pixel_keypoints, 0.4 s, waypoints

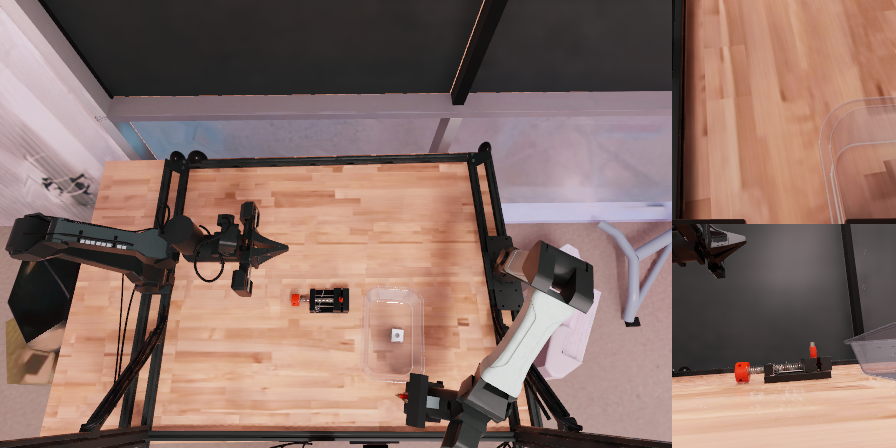R 160 386 926, -72 14 68, 15 -92 35, 9. Camera 1067, 0 -40 -92

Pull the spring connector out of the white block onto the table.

R616778543564773526565758524
